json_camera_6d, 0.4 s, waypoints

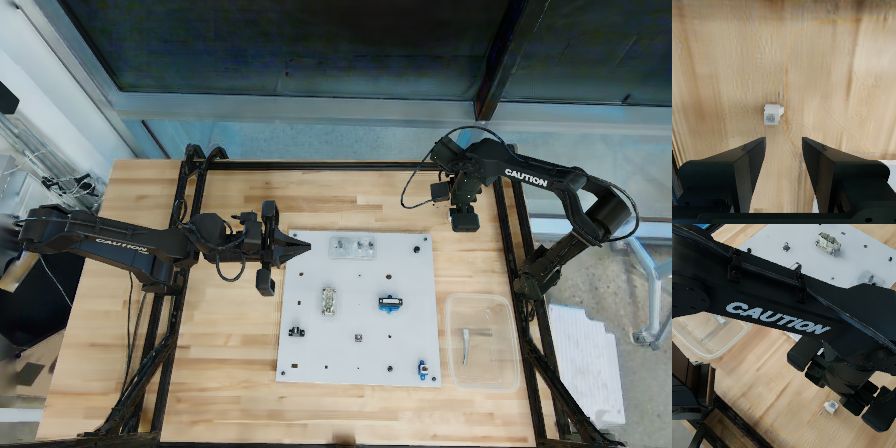R 313 -38 1073, 2 43 90, -1 90 -43, 35. Camera 1038, -1 -42 -91
{"arm": {"position": [0.313, -0.038, 1.073], "rotation": [1.000, -0.003, -0.021, -0.006, 0.904, -0.428], "gripper": 0.035}}

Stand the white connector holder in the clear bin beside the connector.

{"arm": {"position": [0.312, -0.041, 1.078], "rotation": [1.000, -0.003, -0.019, -0.005, 0.904, -0.427], "gripper": 0.036}}
